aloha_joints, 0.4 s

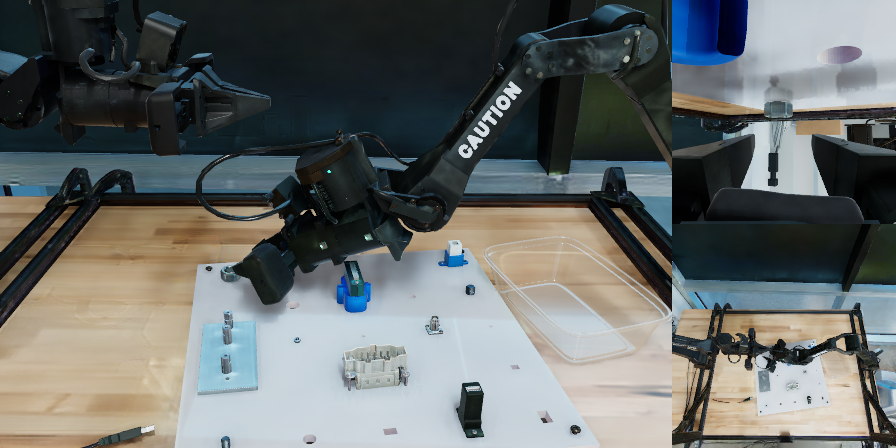R joints -1 127 71 29 20 10, 569 -66 65, 82 -35 -45, 39 92 0, 45. Camera 464 643 464, 0 -90 -44, -100 0 0
[-0.012, 2.211, 1.239, 0.506, 0.350, 0.170, 0.56]

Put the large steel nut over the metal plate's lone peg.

[-0.031, 2.238, 1.274, 0.493, 0.327, 0.170, 0.56]
